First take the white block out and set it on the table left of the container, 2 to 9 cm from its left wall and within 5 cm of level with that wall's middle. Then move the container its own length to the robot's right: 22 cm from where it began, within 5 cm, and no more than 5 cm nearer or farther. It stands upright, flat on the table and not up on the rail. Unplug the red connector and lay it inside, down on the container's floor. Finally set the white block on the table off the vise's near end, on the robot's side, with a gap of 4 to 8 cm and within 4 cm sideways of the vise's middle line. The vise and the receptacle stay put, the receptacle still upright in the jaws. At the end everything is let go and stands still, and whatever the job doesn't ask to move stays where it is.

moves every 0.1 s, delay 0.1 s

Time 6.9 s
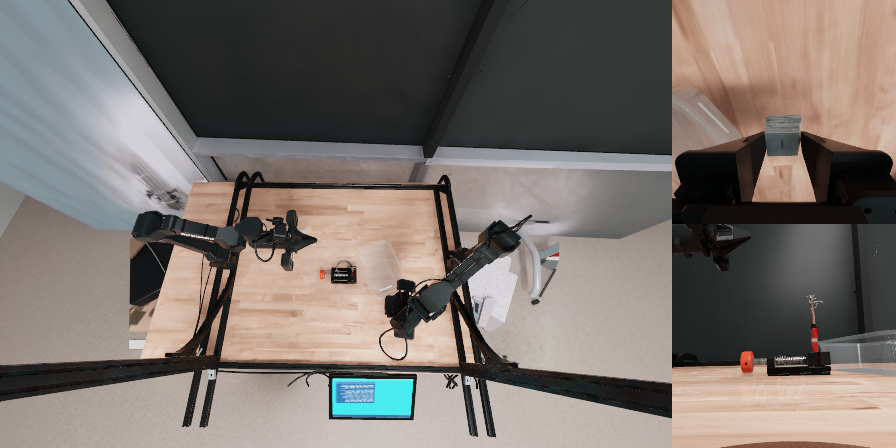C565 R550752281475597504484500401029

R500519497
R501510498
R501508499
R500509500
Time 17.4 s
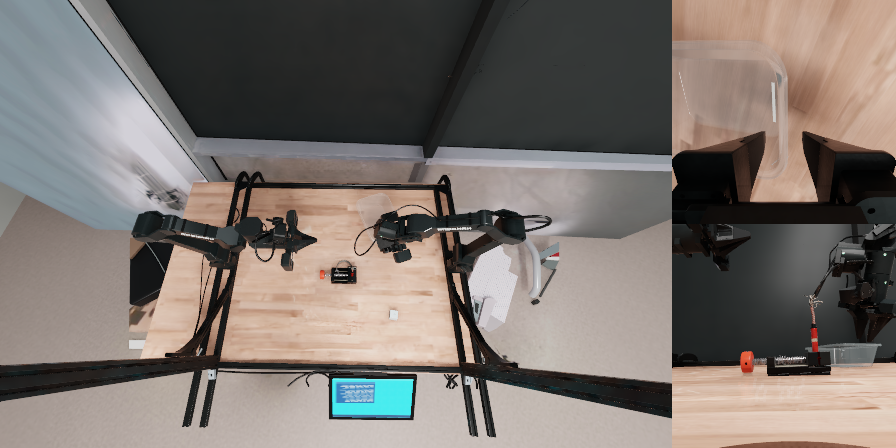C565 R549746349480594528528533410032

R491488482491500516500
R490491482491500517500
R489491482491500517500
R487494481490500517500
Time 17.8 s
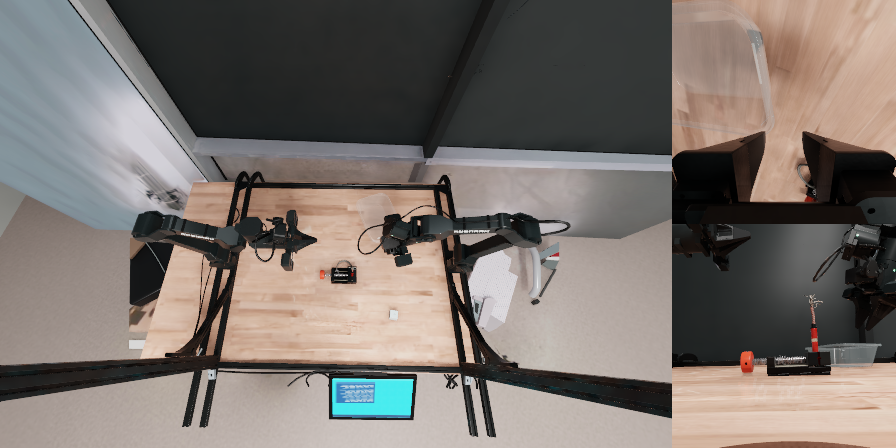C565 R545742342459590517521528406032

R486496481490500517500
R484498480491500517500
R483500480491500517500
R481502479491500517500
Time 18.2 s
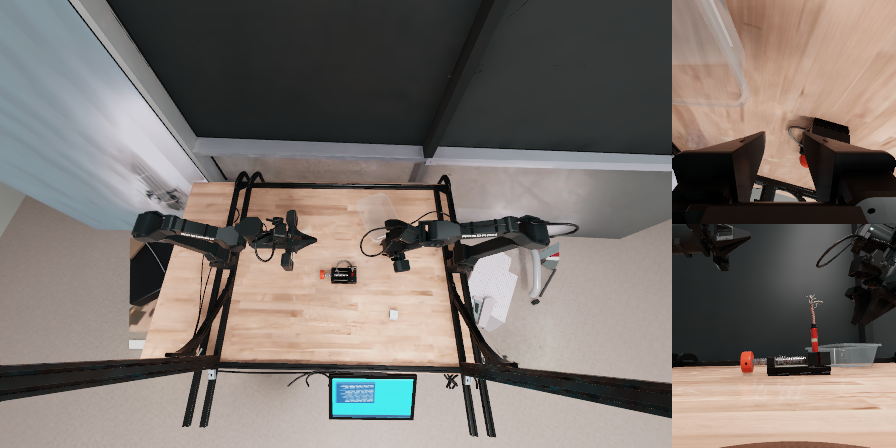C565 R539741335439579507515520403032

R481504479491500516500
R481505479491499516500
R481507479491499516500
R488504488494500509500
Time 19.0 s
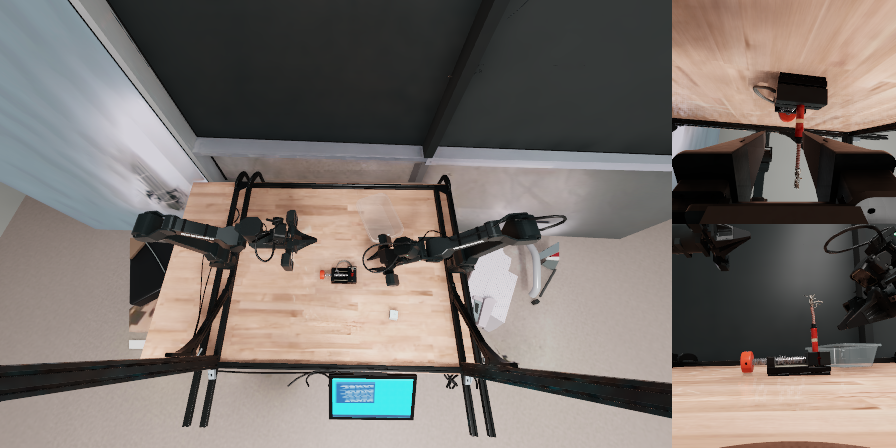C565 R526745322416554494510505401032

R495503495497500504500
R495503495497500504500
R495502493498500504500
R495501494498500504500
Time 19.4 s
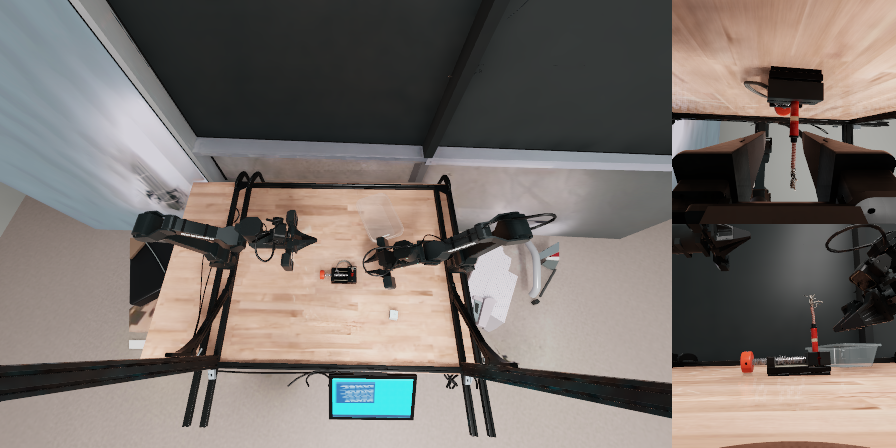C565 R524746320413548493510503401032

R496502495498500504500
R496502496498500503500
R496501496498500503500
R496501496498500503500
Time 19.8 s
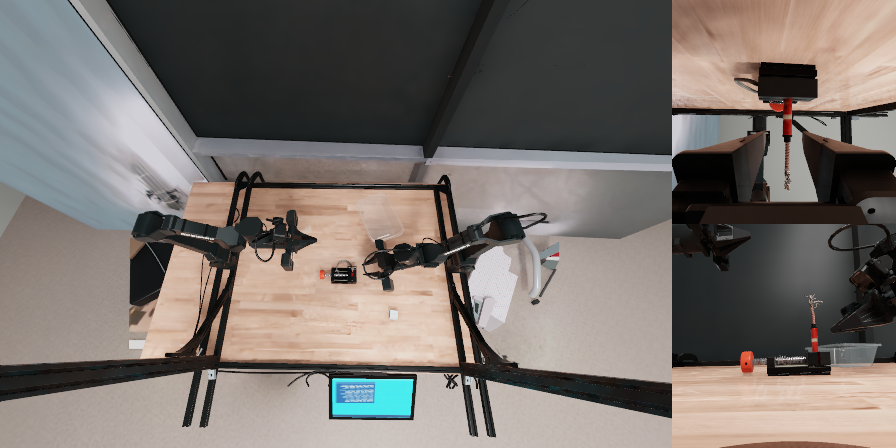C565 R522747318411544492510501400032

R498501498
hold
hold
hold
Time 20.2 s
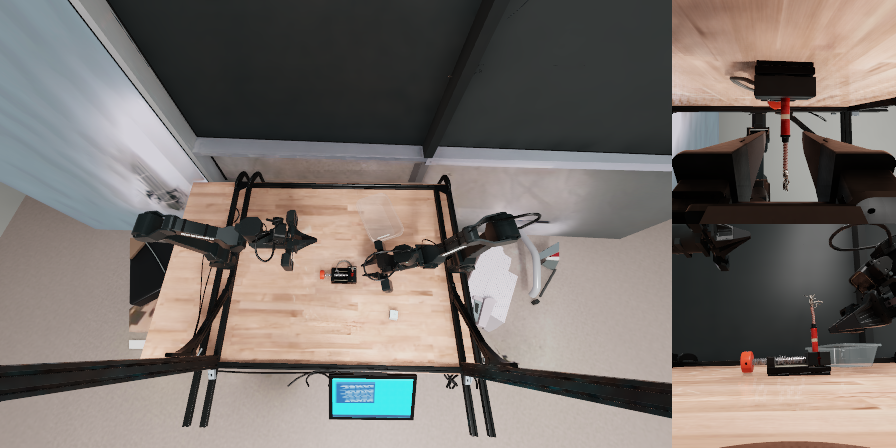C565 R521747318410542491509500400032

hold
R492502499
R483504497
R478504497
R478503497
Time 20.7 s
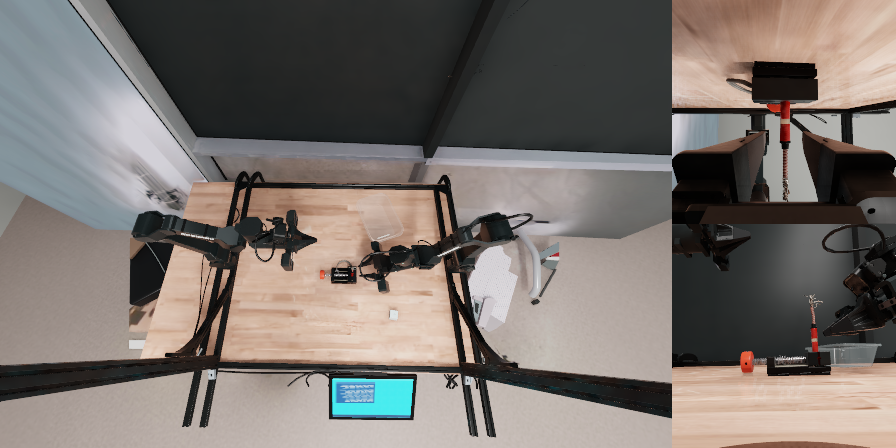C565 R516749317410543491510500400032

R482502498
R486500498
R492500499500500500468
R496499500500500500468
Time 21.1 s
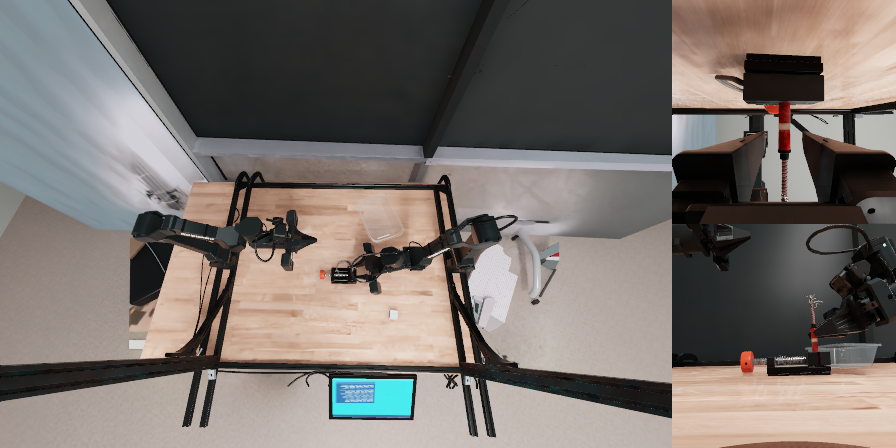C565 R511749316410542491510500400021

R500499500500500500480
R500499500500500500490
R500500500500500500491
R500500500500500500491
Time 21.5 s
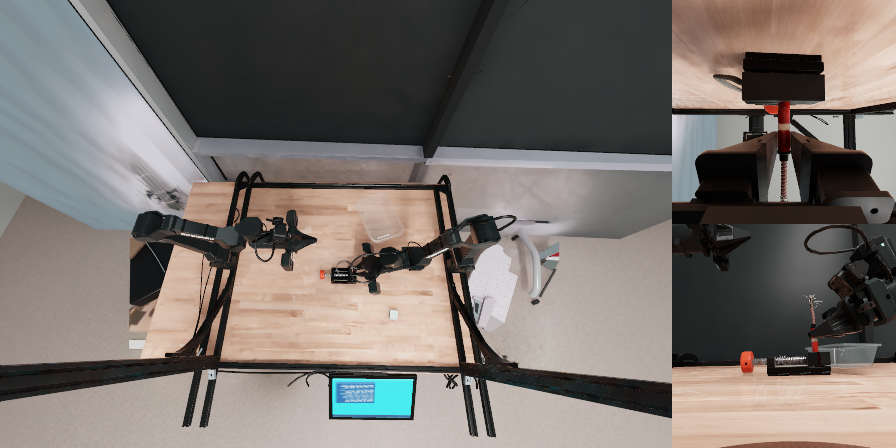C565 R511749316410543491510500400011

R500495500
R500490500
R500487500
R500484500
R500479500
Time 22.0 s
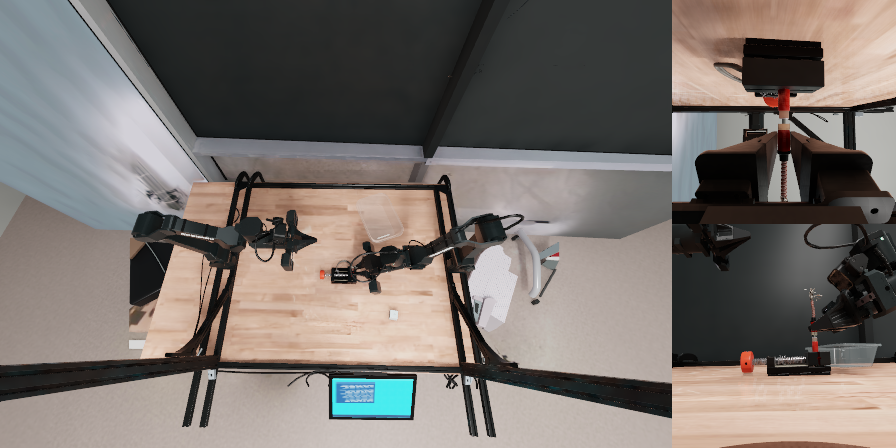C565 R511745316410543491510500400011

R500475500
R500484500
R500495500
hold
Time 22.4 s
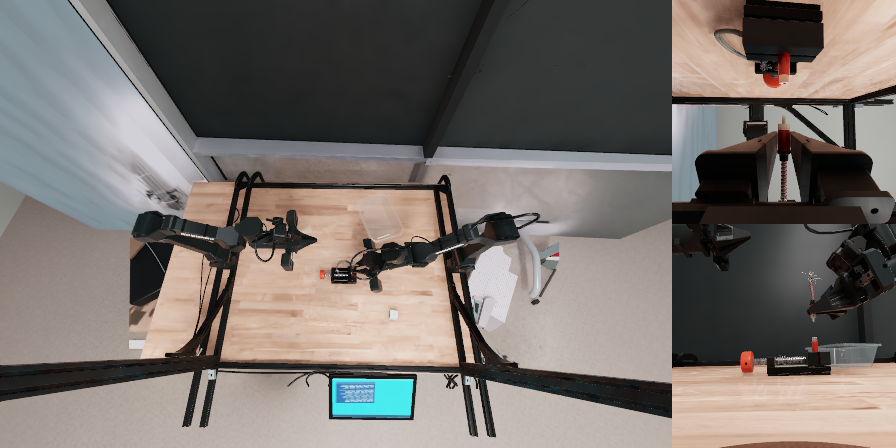C565 R511739316410543491510500400011

hold
hold
R505501509497505495490
R509501518493510490491
R512502523491513487491
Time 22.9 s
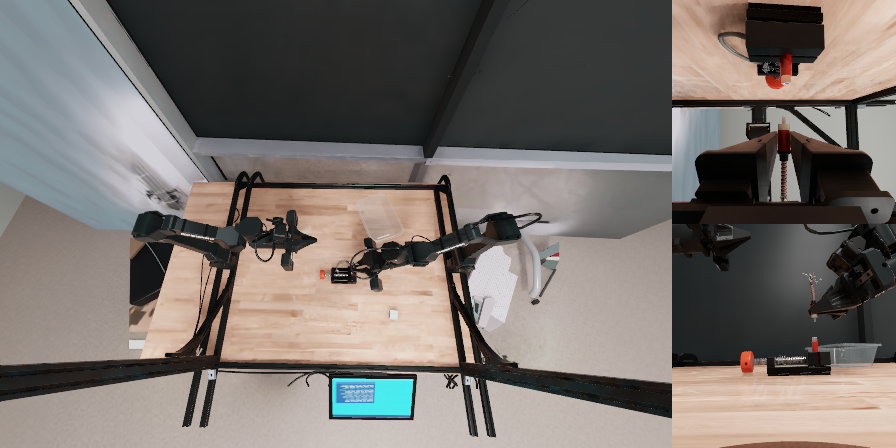C565 R513739320413548495503495400011

R512501524491513486490
R512501523491512486491
R513501522491512486490
R513501523491513487490
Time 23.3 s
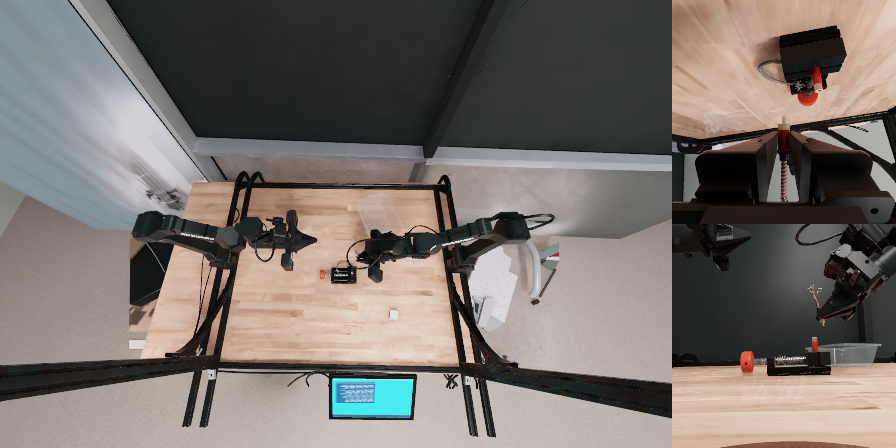C565 R518739329423564504483485403011

R512501523491513487491
R513502522491512487490
R513501521491512486491
R513502522491513486491
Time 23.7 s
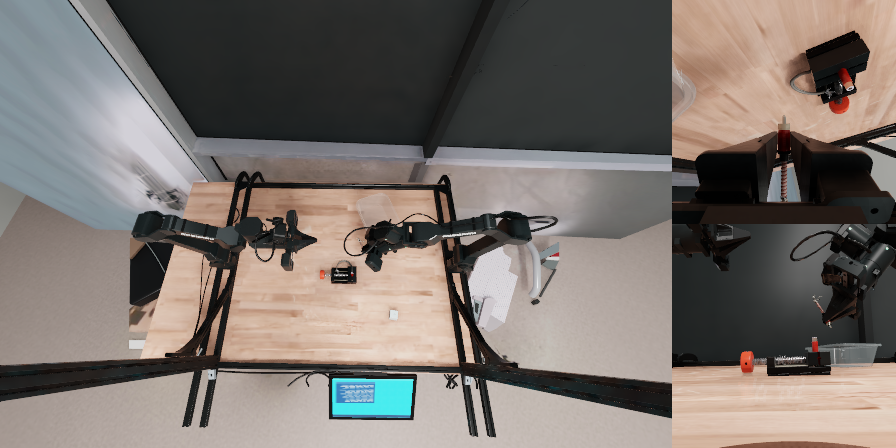C565 R523740337438578507462478410011

R513501523491513486491
R513502523491512487490
R513501522491512487491
R513501522491512486491
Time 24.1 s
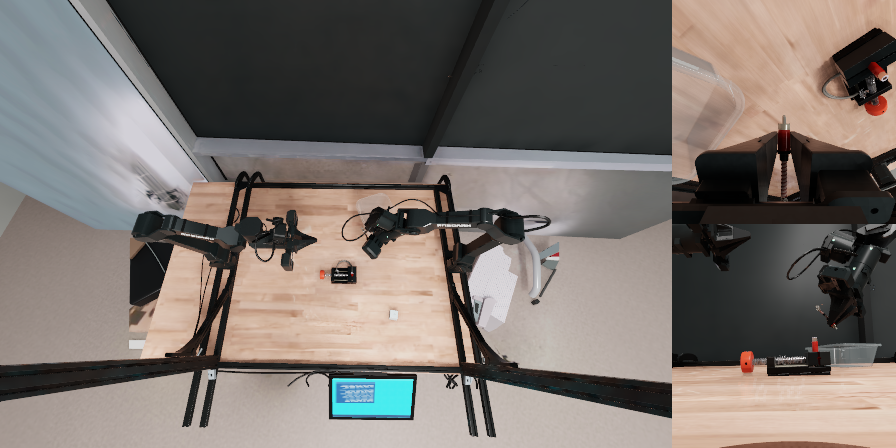C565 R528740346455589507443477421011

R513502522491513486491
R513501522491513487490
R513501521491512487491
R513501522491513486491
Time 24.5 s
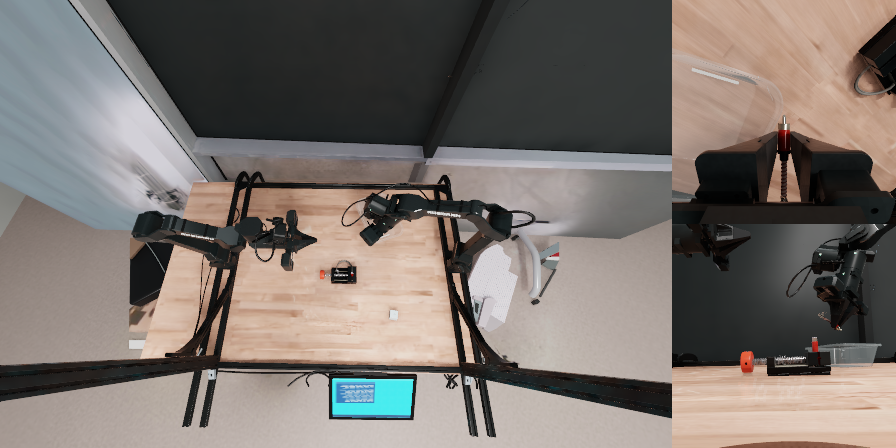C565 R533740355473596501426480436011

R513501522491513486491
R513504521491512486491
R512507521491512487491
R511513521491512487491
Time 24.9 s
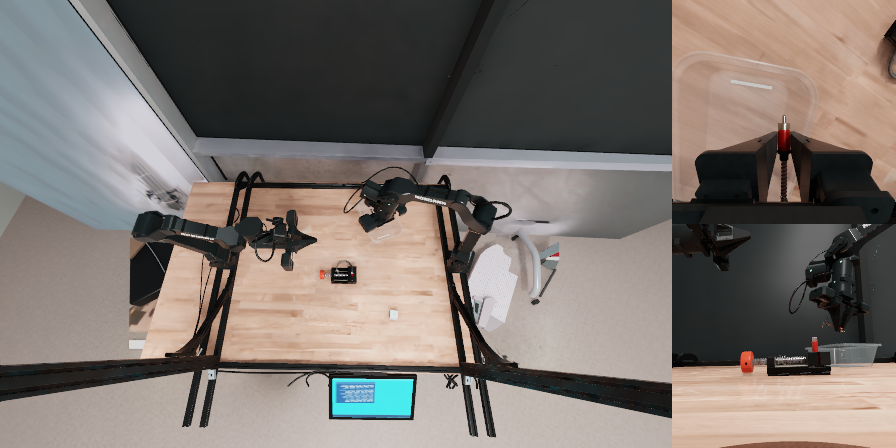C565 R538741363492599492413489452011

R511517520492512488490
R509522516494509490490
R507525513495507492491
R503526508497504495491
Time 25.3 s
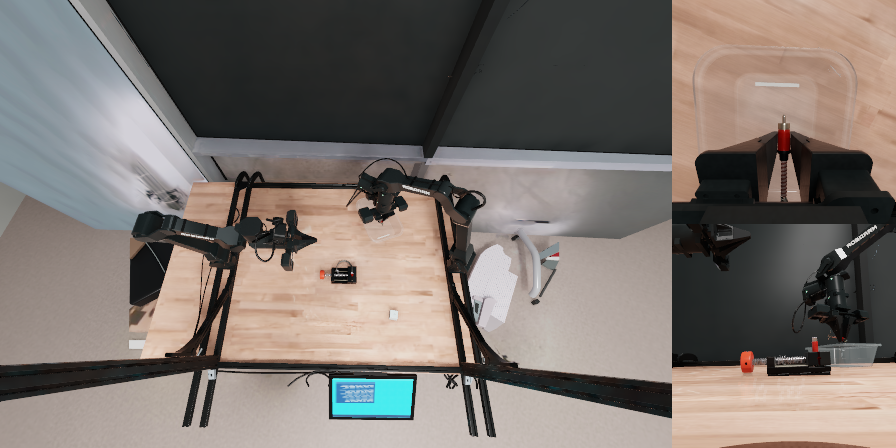C565 R542750370505598483406499465011

R501522505498503498491
R500519503
R501511501
R500509501
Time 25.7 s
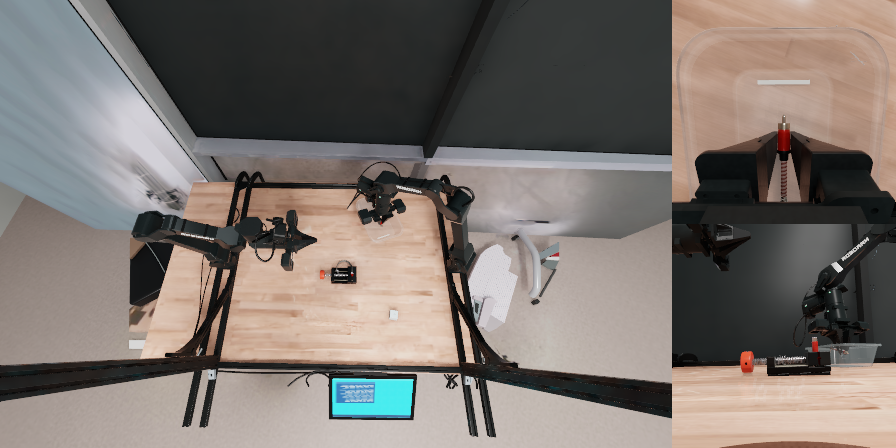C565 R543757371506598481406500467011

R500509501
R500510500
R499508500
R500507500
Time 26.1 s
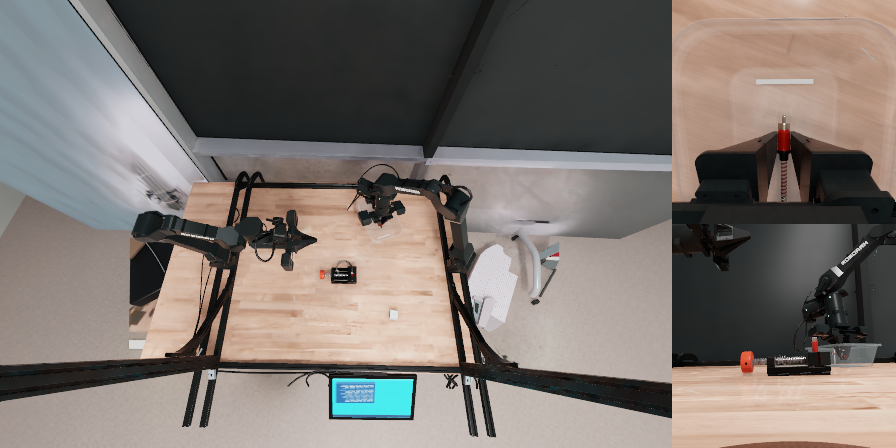C565 R543760371506598481405500467011

R500506500
R500506500
R500506500
R500504500500500499519
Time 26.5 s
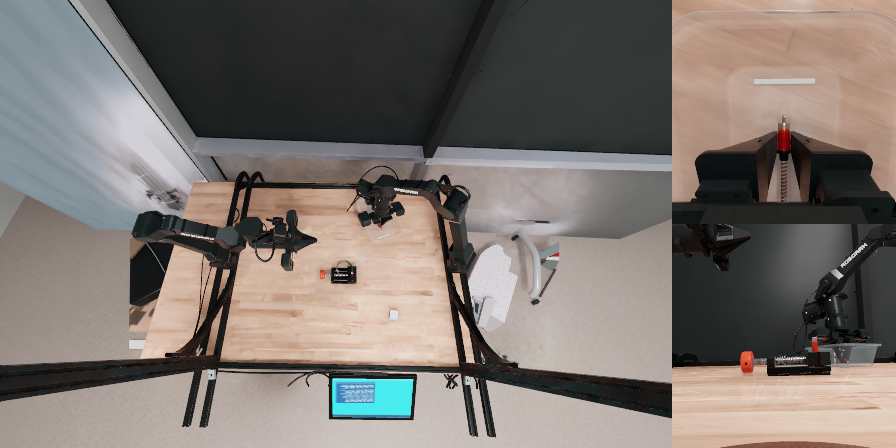C565 R543763371506598481405500467011

R500502500500500499519
R500501500500500500515
hold
hold
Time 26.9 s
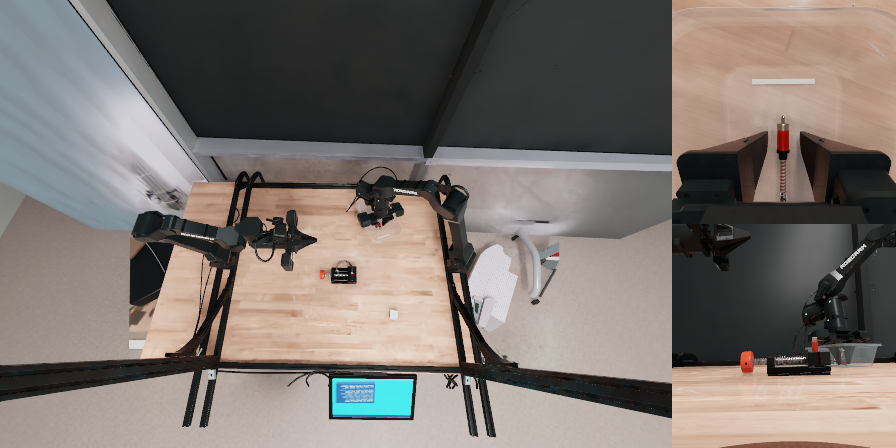C565 R543763371507598481405500467028

hold
hold
R501486497
R501471493
R502461480
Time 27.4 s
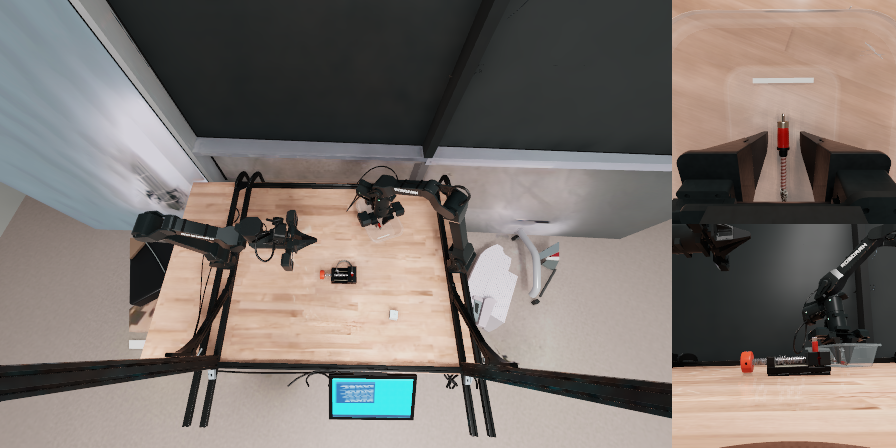C565 R543758371506598482405500467028

R504459469
R504468467499498500500
R504477470500497501500
R505488472501494502500
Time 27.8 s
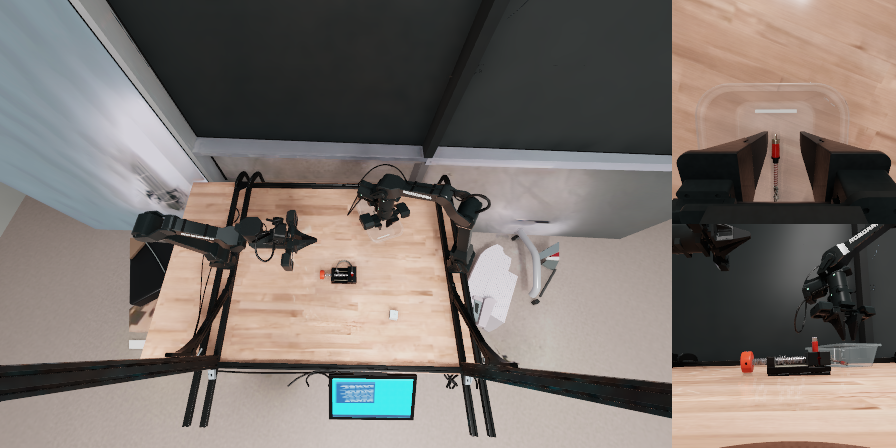C565 R544744359507598481406500465028

R505494471503491503500
R506499470503489504505
R505501470503488504505
R505502471504488504506
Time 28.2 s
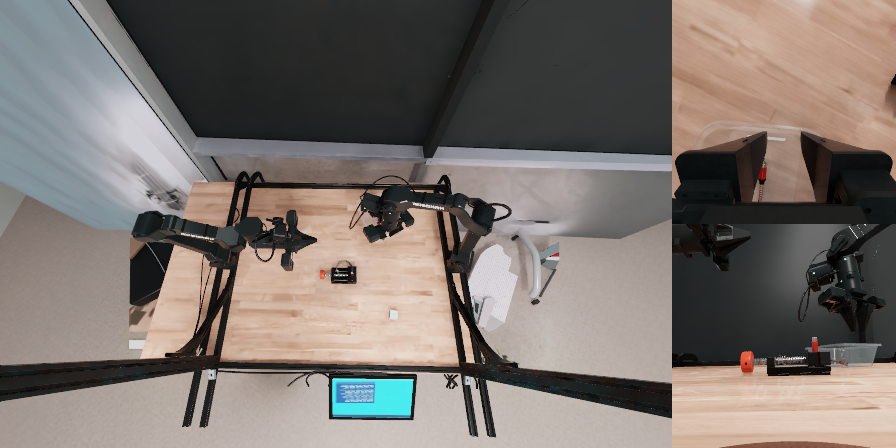C565 R546743347504599486412497453032

R506502471504488505500
R506503470503488505500
R506503471503488504500
R506503471504488504505
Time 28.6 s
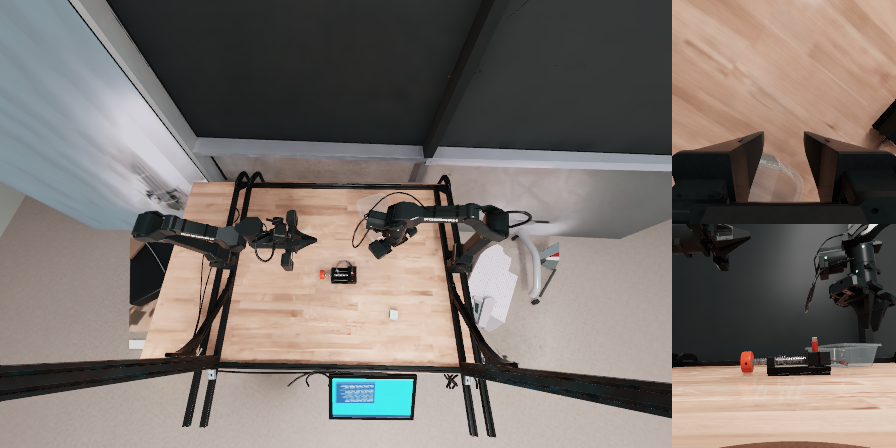C565 R548744335500600491422494438035

R506503471504488504505
R505502471504488505505
R506502471504488504500
R506502471504488504500
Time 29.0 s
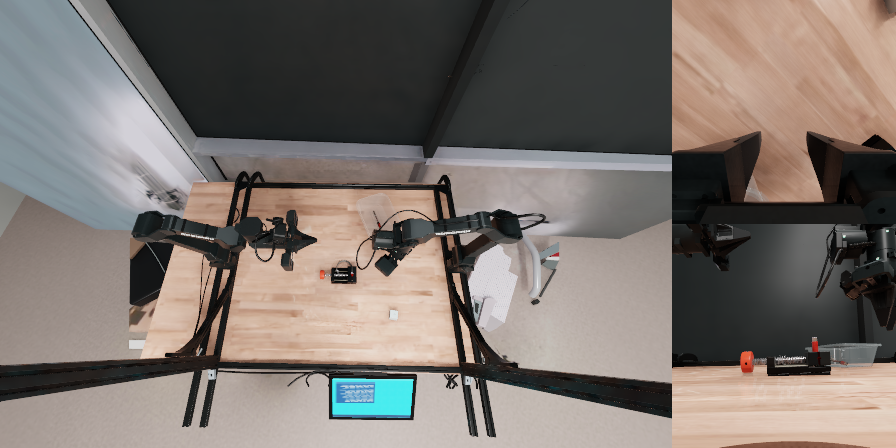C565 R551744323494600496434494425041

R506503471503488504500
R506503471503489505505
R506502470504488505505
R505502470504488504505
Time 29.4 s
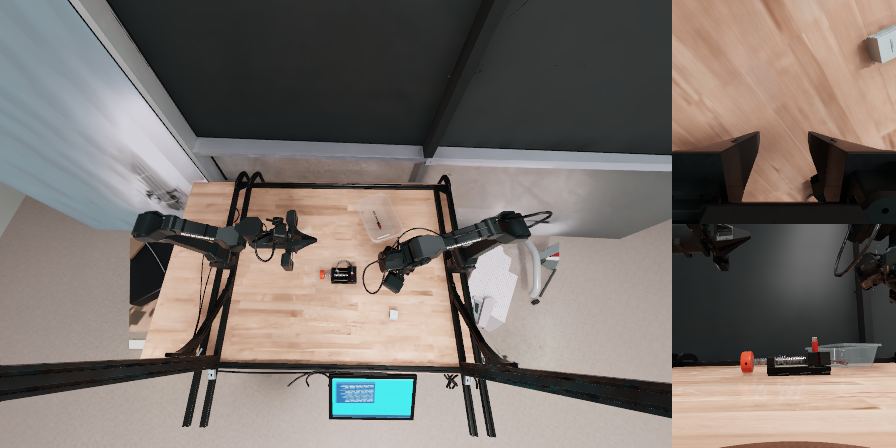C565 R553745312488599500448494415045

R505502471504488504500
R505503471504488504500
R506503470503488504500
R503501482502493503500
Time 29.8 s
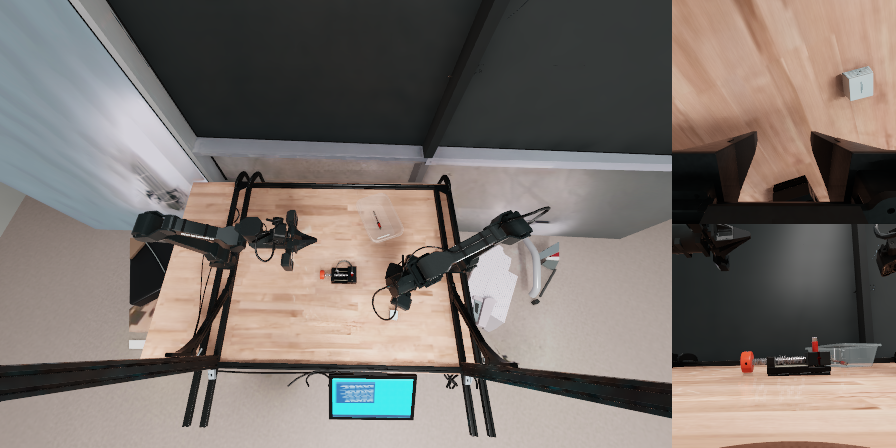C565 R555746300483598503464496407047

R503501485502494503505
R503502484502494503505
R504502481502493502500
R502501490501496501500
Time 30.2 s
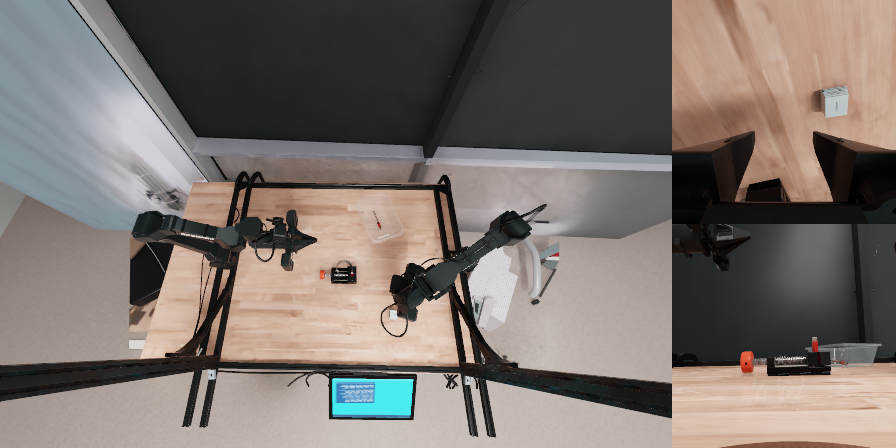C565 R557747294479598504472498404052

R501500492501496501500
R501501492501497502500
R501501491501497502500
R501501492501497501500
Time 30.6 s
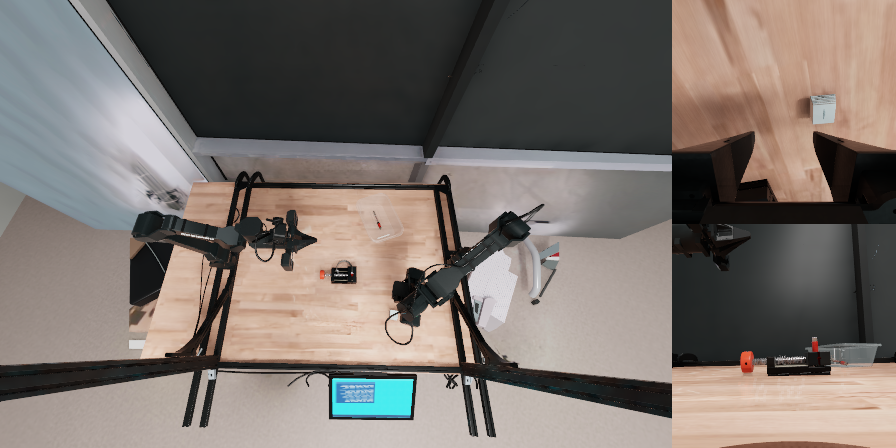C565 R557747291476597504477499403052

R501501494501497500500
R501500494501497501500
R501500494
R501500494501498501500
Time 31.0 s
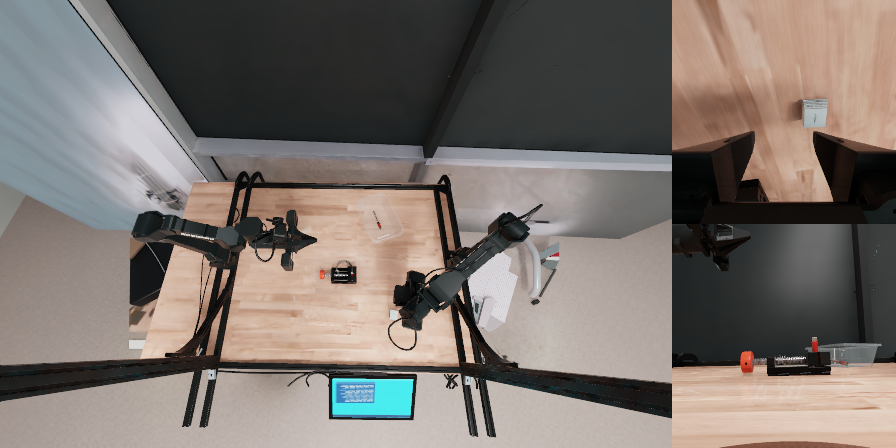C565 R558747288476597505481500402052

R500501496
hold
hold
hold
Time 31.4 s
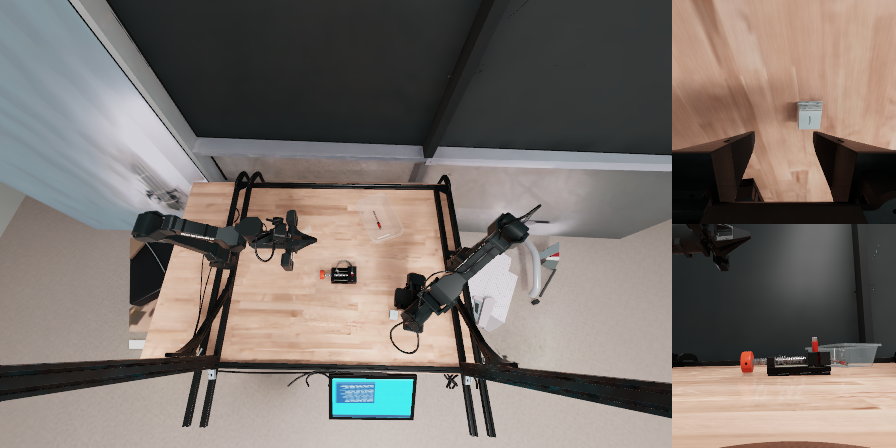C565 R558747287475597505482500402052

hold
R493506493
R486513487
R483517483
R482517483
R488521488
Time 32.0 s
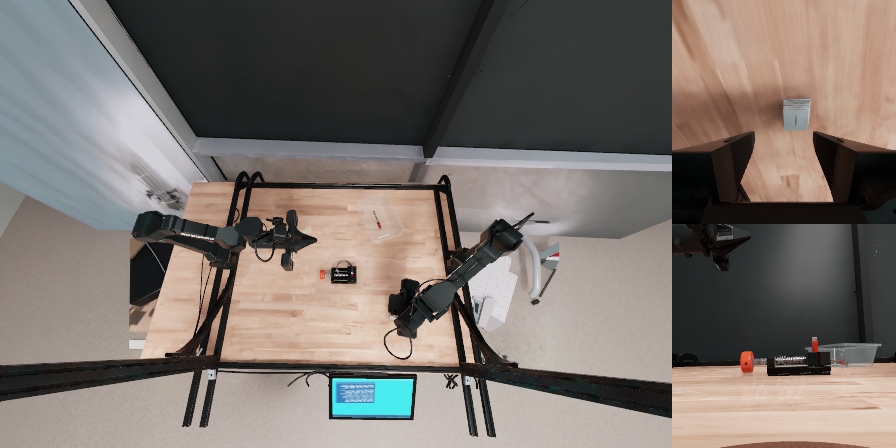C565 R552754282475597505482500402052

R493524493
R497523498500500500496
R499518499
R500509500500500500460
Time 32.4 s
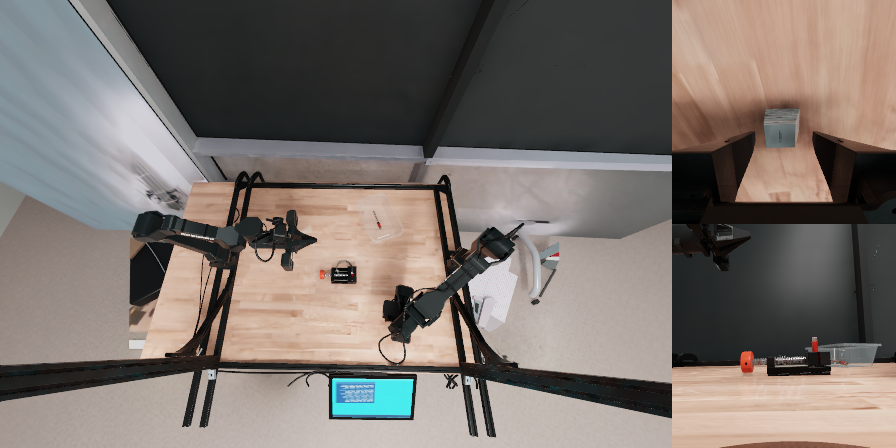C565 R550762280475597505482500402049

R500504501500500500460
R500501501500500500464
R501500500500500500472
R501500500500500500472
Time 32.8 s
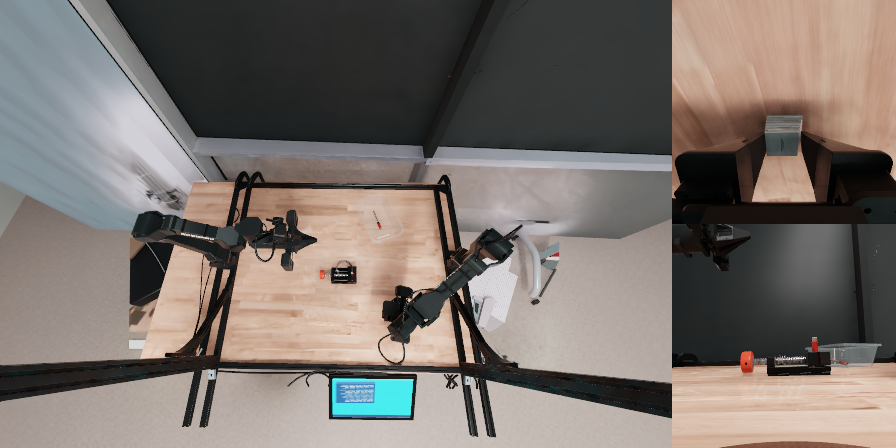C565 R550763280475597505482500402029

R500501501500500500472
R499492506
R496482511
R492477520
R489476526
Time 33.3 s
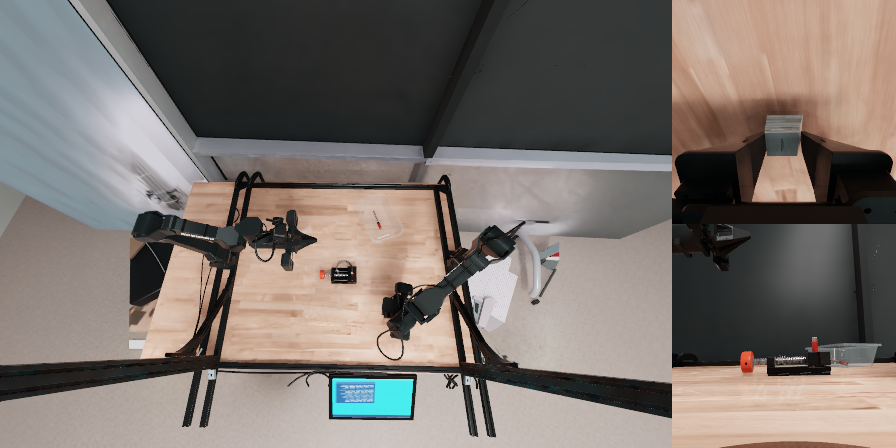C565 R549758284475597505482500402029

R492485517
R497494505
hold
hold
